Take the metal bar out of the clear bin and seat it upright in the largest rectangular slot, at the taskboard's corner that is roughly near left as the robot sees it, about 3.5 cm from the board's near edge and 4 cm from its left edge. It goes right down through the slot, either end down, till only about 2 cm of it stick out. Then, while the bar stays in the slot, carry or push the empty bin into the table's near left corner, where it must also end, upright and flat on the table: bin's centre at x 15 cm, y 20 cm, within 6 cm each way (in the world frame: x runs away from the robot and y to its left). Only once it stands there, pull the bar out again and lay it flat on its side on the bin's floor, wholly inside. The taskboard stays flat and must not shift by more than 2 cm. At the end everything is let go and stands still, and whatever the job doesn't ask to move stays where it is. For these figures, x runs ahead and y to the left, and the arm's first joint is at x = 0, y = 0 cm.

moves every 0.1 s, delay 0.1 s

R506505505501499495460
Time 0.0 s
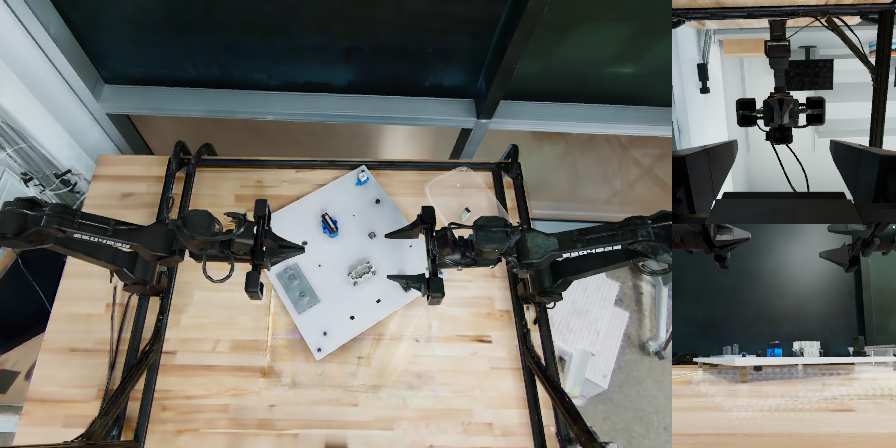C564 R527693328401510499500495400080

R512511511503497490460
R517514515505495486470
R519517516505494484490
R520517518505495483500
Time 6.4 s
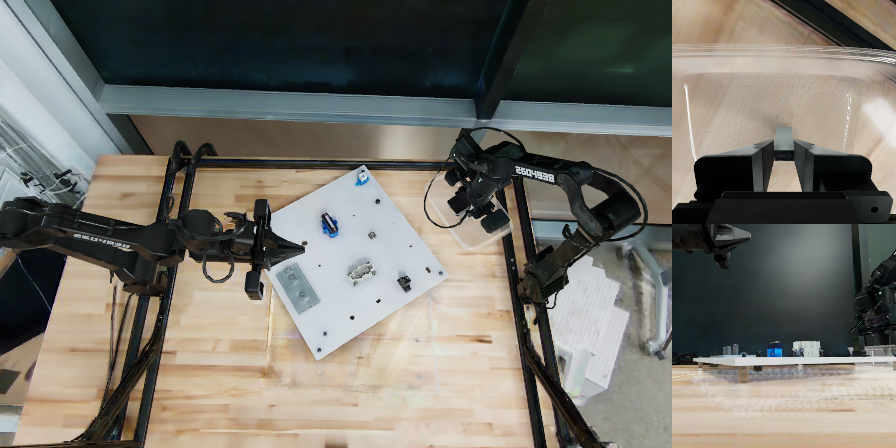C564 R588752380502600499548499412016

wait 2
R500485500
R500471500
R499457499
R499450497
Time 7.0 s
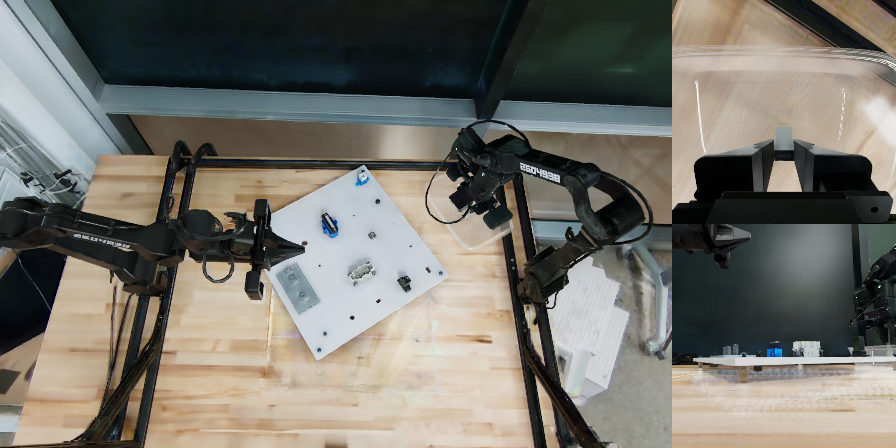C564 R588745380502600499548499412013

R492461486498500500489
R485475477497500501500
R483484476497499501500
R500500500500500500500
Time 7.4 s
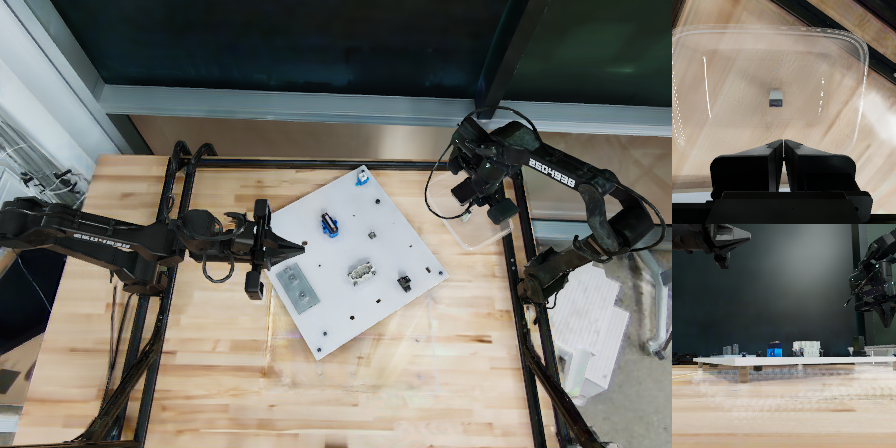C564 R584731375501600497549497413000

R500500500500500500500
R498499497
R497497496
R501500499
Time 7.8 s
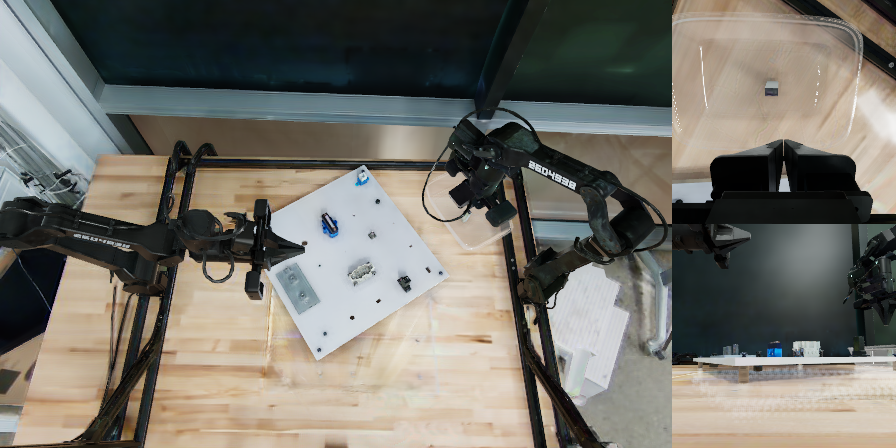C564 R583731373501600496549496413000

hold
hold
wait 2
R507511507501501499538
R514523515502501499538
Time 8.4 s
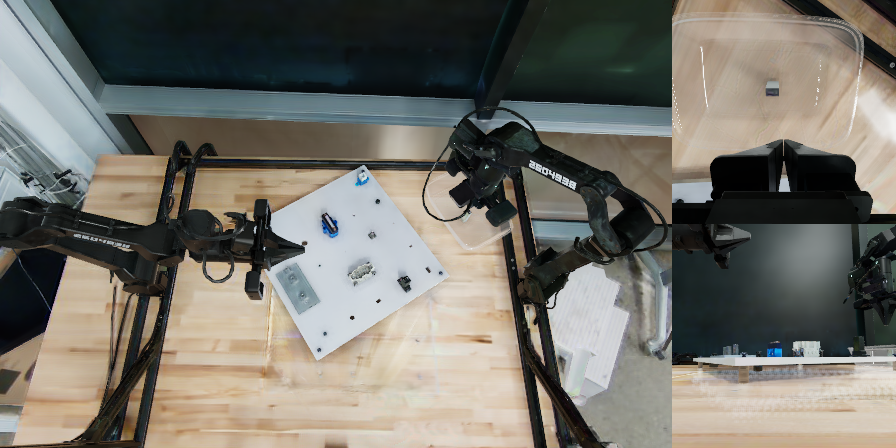C564 R584732374501600496548497413008

R510517511501501499529
R506519507501500500509
R505523506
R506525506501501499500
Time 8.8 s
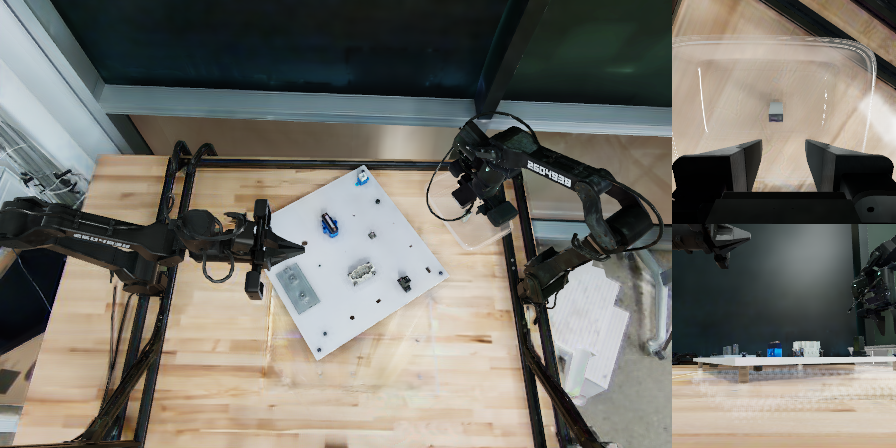C564 R587739378502600498548498412037

R504519506
R501511503
R501509501
R499510500
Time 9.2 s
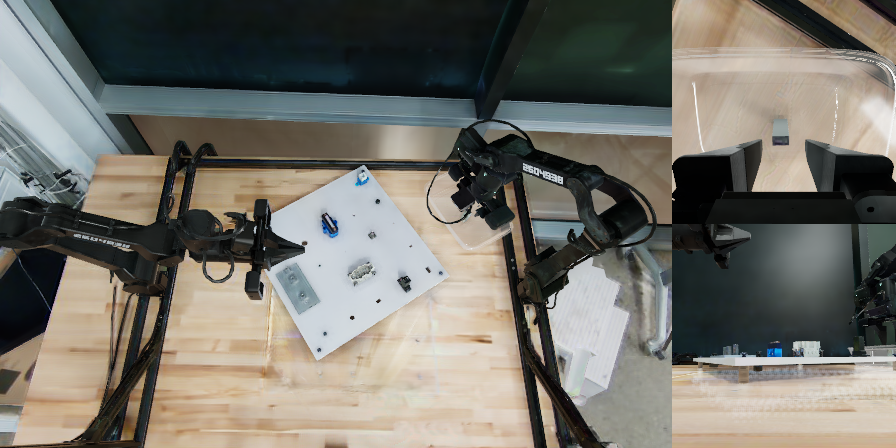C564 R589746379502600499547498412037

R500511500
R500509500
R500507500
R500506500
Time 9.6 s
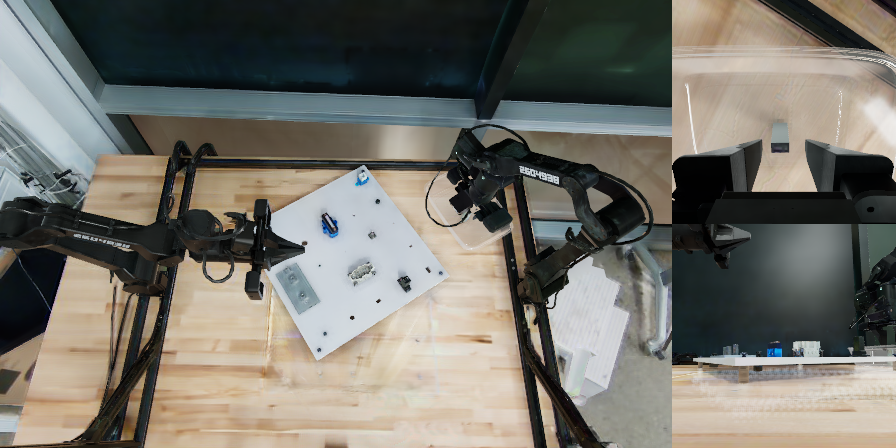C564 R589750379502600499547498412037

R500506500
R500506501
R500505500
R500503500
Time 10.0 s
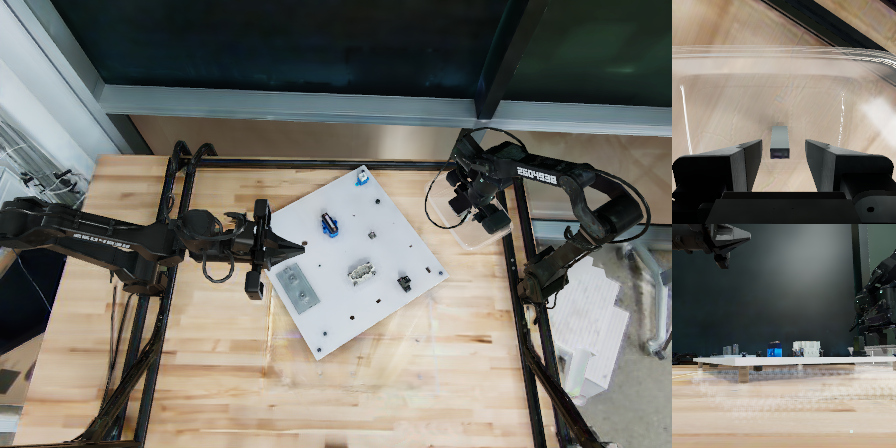C564 R589752379502600499547498412037

hold
hold
hold
R500500500500500500463
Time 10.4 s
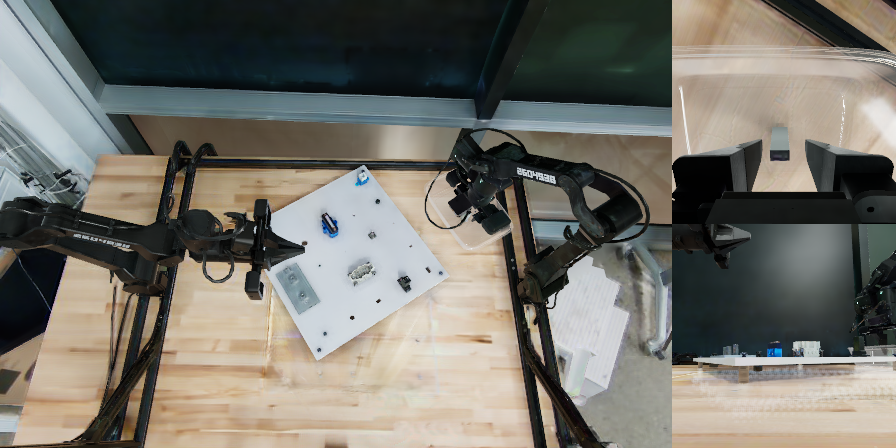C564 R589752379502600499547498412037

R500500500500500500463
R500500500500500500476
R500500500500500500485
R499500500500500500485
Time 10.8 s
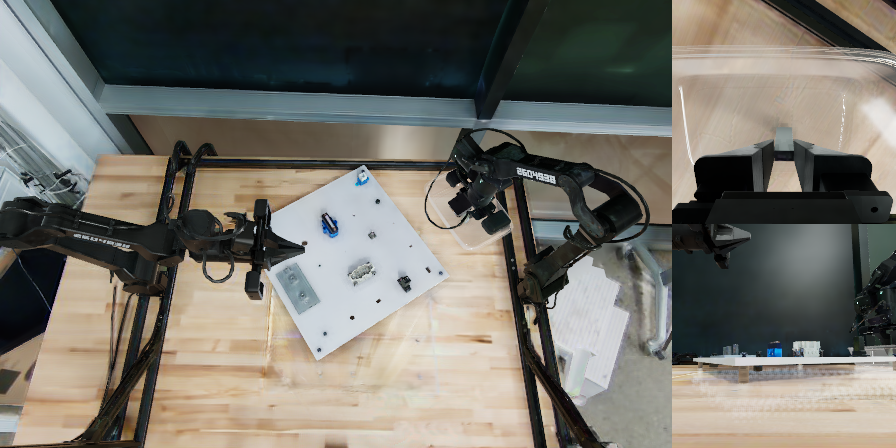C564 R589752379502600499547498412016

R500500500500500500485
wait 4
R500486500
R500471500
R499456499
R499451497
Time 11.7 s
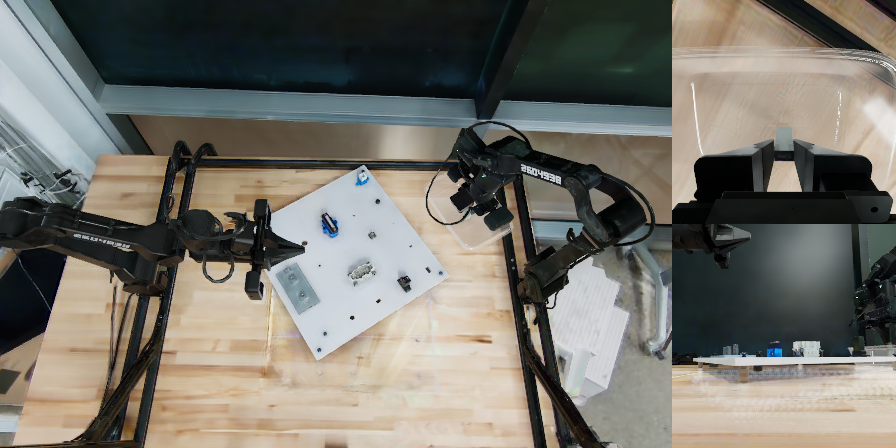C564 R589743379502600499547498412016

R491461488498499501490
R484475478497499501490
R483484477497499501490
R482491475496500501490
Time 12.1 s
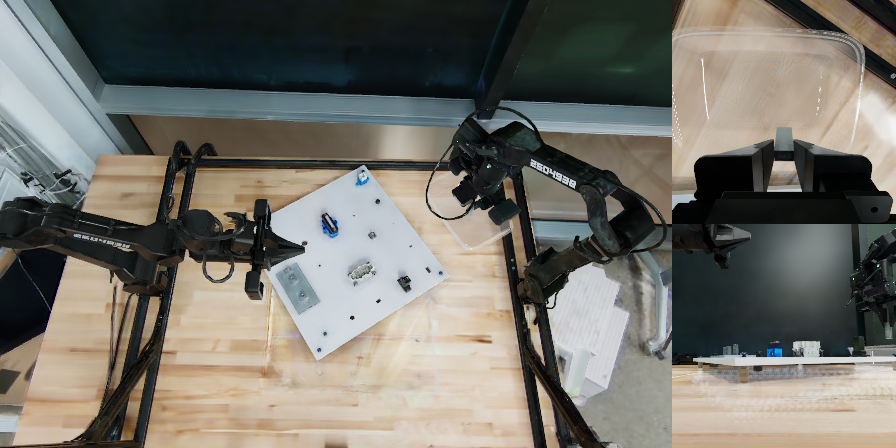C564 R584730373502600496548496413016

R480497473496500501490
R478500471496499501490
R478502471496499502490
R479504470496499502490
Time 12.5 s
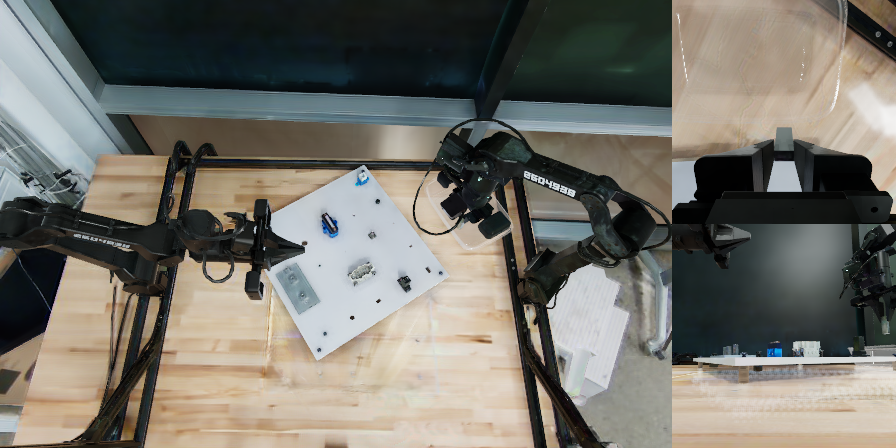C564 R576730363501600492549493413016

R480505471496499501490
R480508472496499501490
R480512473496499501490
R483512476497500501490
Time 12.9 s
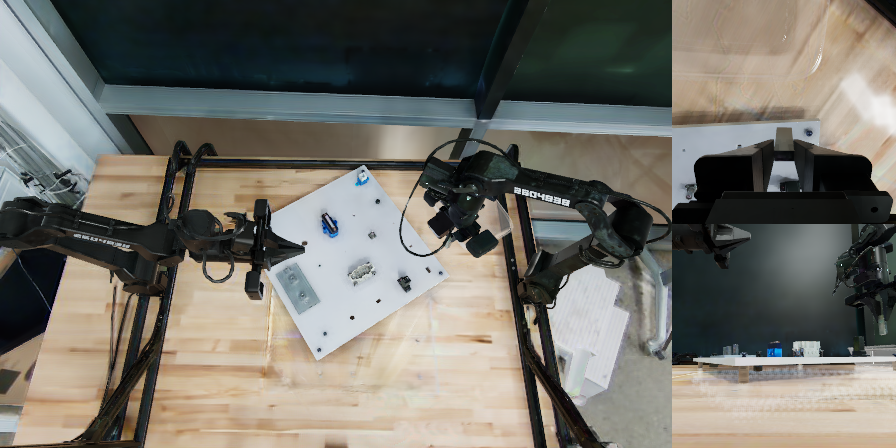C564 R568732352499599487551490415016

R488507484
R493510489
R494513492499499500490
R494513493
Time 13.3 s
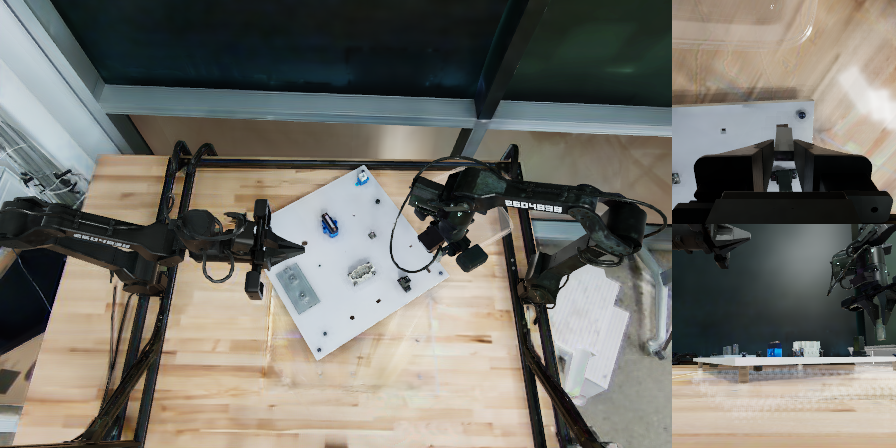C564 R564737346498599486551488415016

R496510494
R497509495
R497507496
R498505497
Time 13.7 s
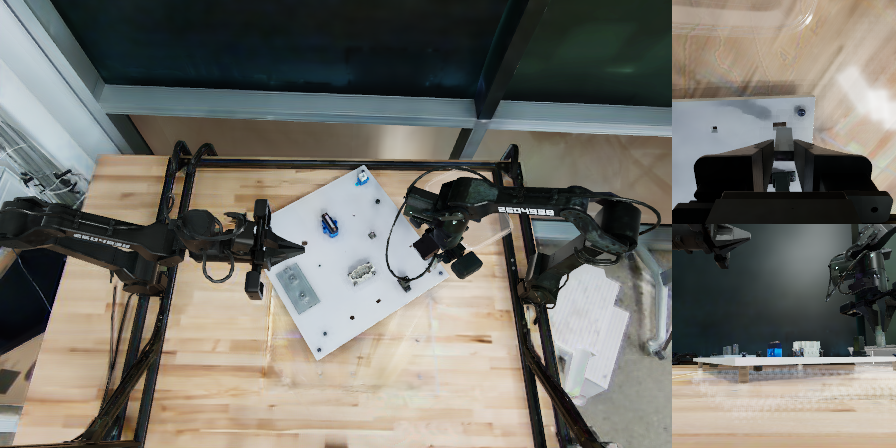C564 R562741343498599485552488415016

R498505497
R498505497499500500490
R498505497
R499504497
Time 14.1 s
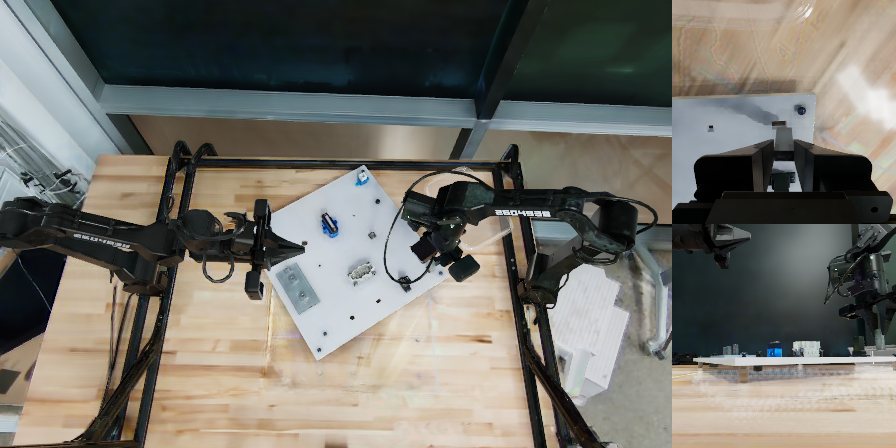C564 R561743342498599484552488415016

R500503498
hold
hold
hold
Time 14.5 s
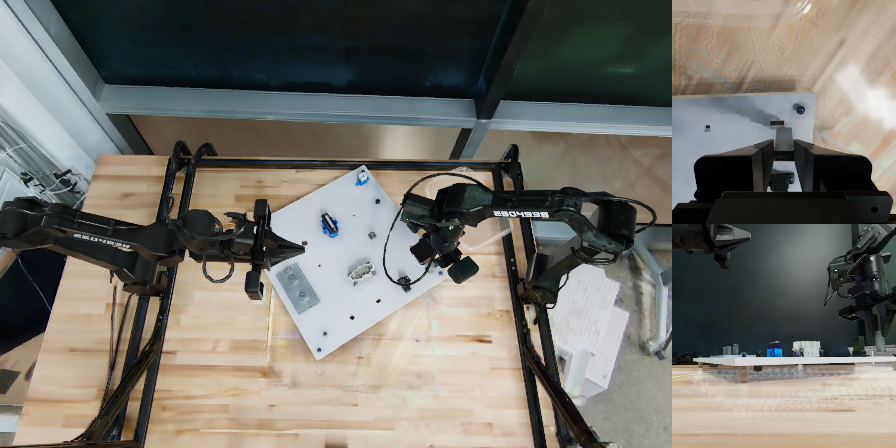C564 R561743342498599484552488415016

R500503500
R498504500499500501490
R499505499498500502490
R499505499
R500506499
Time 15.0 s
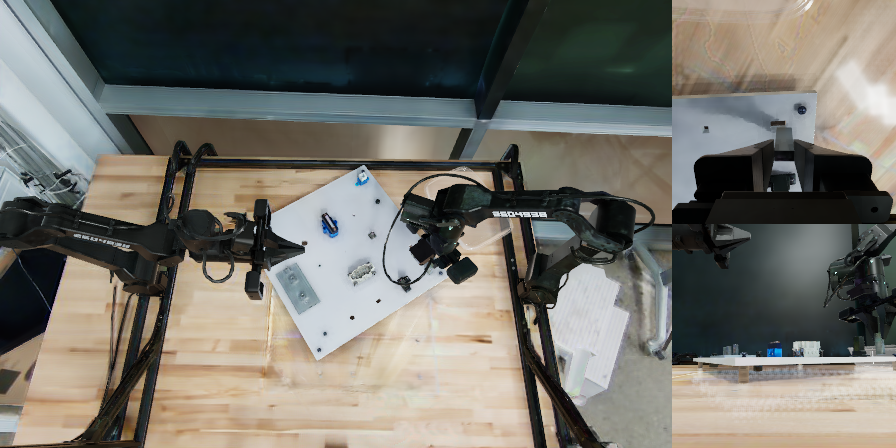C564 R561745342496598483551487415016

R500505500
R500505500
R500500500
R500500500
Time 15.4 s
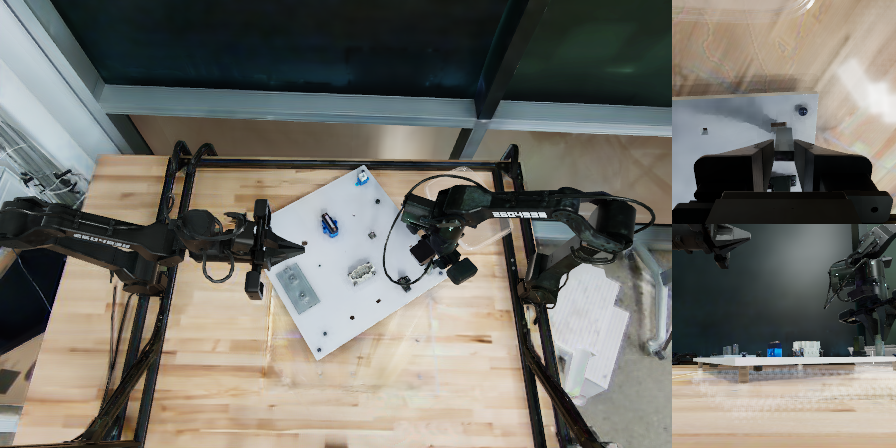C564 R560746341496598483551487415016

R499500500
R500499500
R501499500
hold
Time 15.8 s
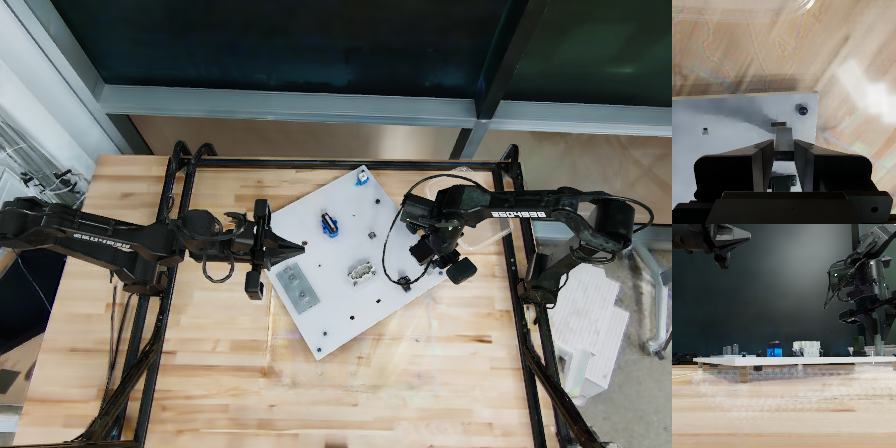C564 R560746342496598482551487415016

hold
R500500501
R501501503501499500490
R500501505
R500501506
R500501506
R500501506
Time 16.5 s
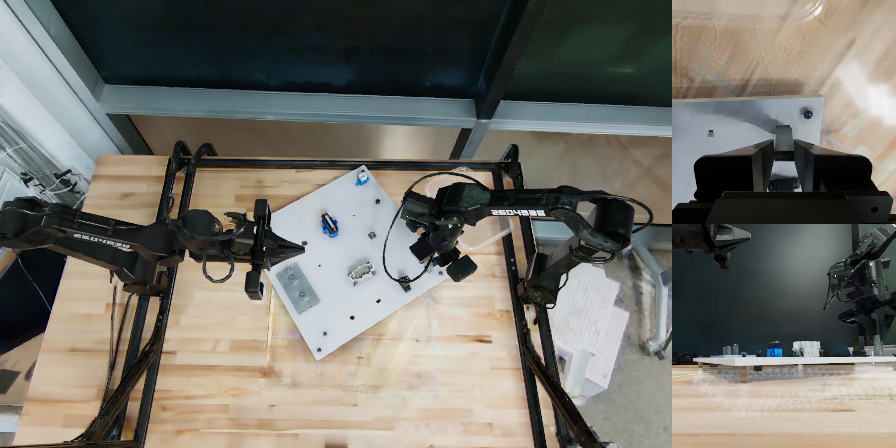C564 R560746343496598483552487416016

R500501504
R500501501505501499490
R499502500510501498490
R499503498512500498490
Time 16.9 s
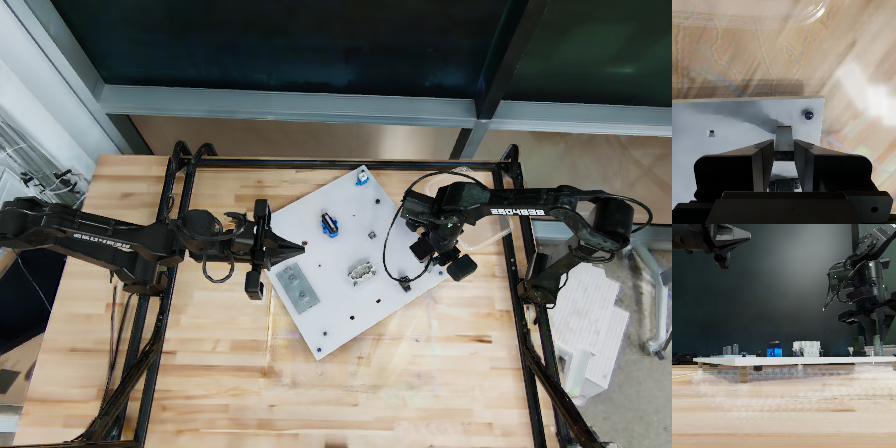C564 R560746343497599485552489416016

R500500500500500500490
R500500500500500500490
hold
hold
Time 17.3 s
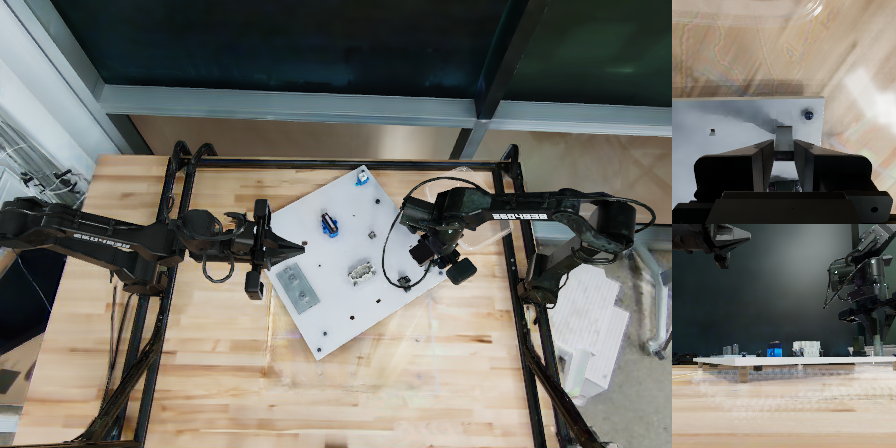C564 R560746343498599490552493415016

hold
R501497497495500501490
R502493493490501501490
R501494495493501501490
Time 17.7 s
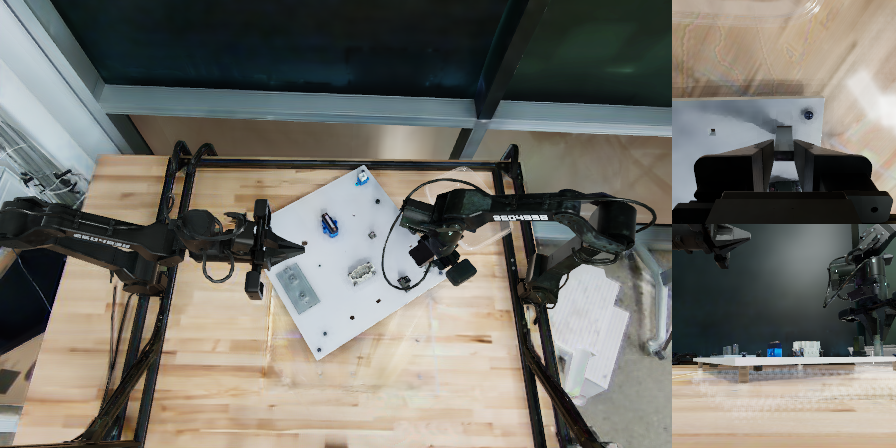C564 R560745342497599488552491415016

R500497497
hold
hold
hold
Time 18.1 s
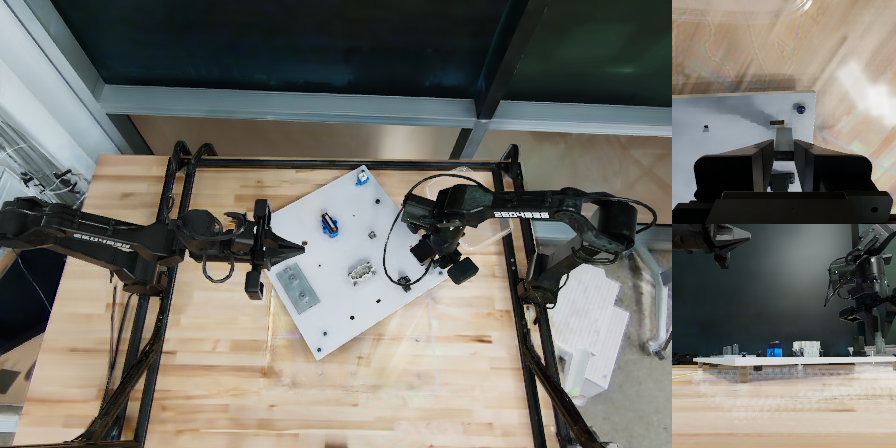C564 R561744341497599484552488415016

hold
R500502499
R499503499
R499505499
R500506500
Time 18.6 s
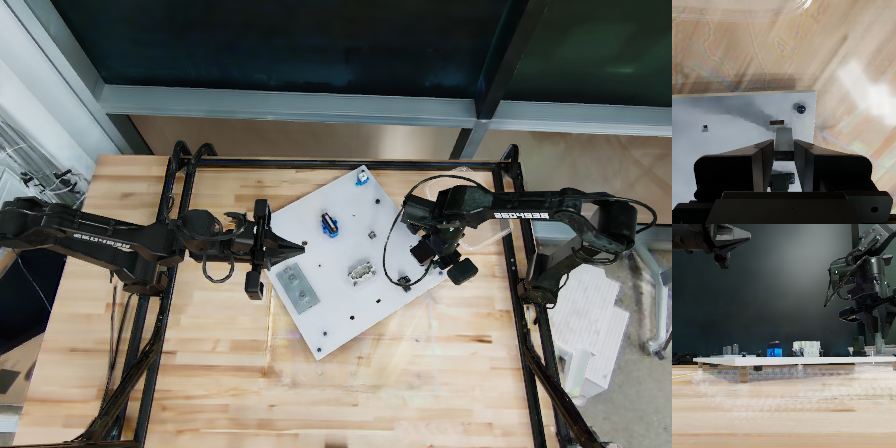C564 R560745341496599484551488415016

R500506500
R501505500
R500500500
R500500500
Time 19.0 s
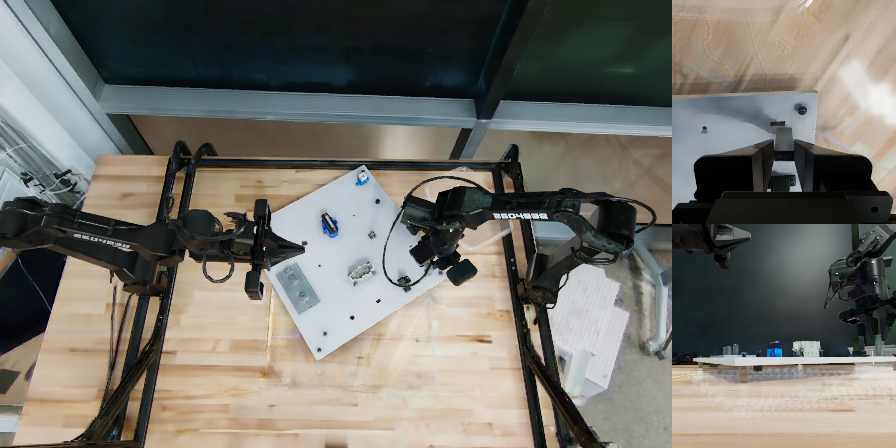C564 R560746341496599484551488415016

R500500500
R500499500
R500499500
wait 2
R501500502500499501490
R501501503
R501501505
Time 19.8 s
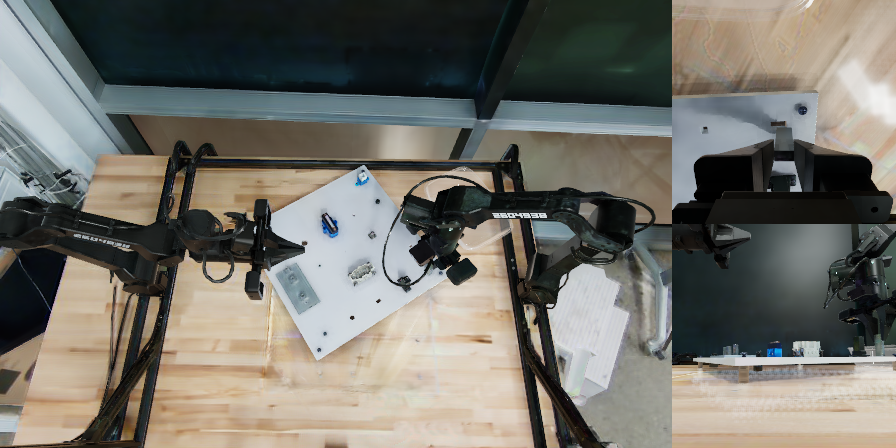C564 R560746342496599484552488415016

R501501505
R501501506
R500501506
R500500506
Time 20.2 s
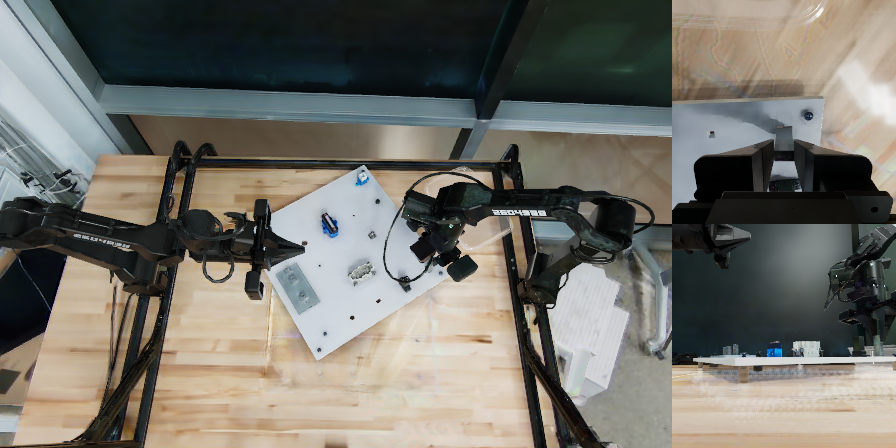C564 R561746343496598483552487416016

R500500507
R500500505
R499501502506500499490
R499502499510500498490
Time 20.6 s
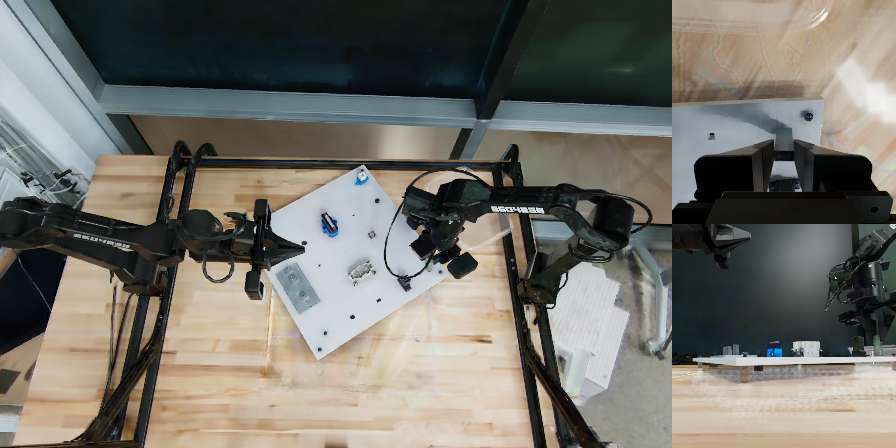C564 R561746344496598482552487416016

R499502498511500498490
R499502498509501498490
R499502498508501499490
R500502498506500499490
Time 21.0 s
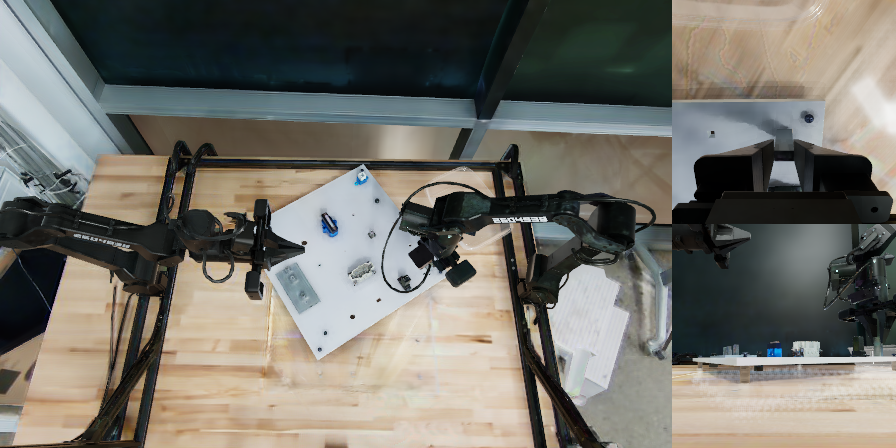C564 R561747343499600497552498415016

R500504499503500500490
R500505499
R500505498
R499505498
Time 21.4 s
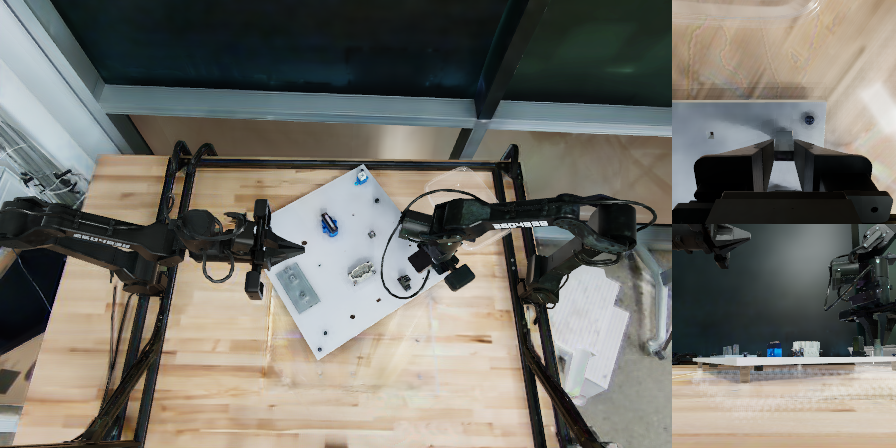C564 R561748343499600500552500415016

R500504499
R500504500
R500505500
R500506499
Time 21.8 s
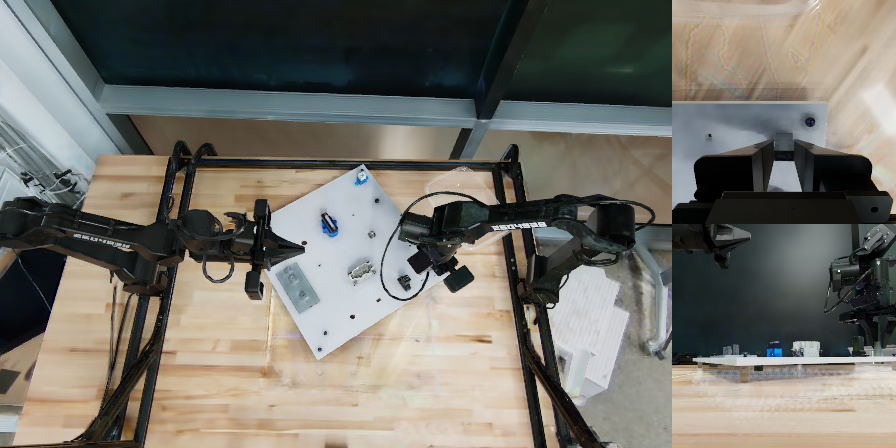C564 R560750343499600501552501415016

R500506500
R500507500
R500505500
R501503499
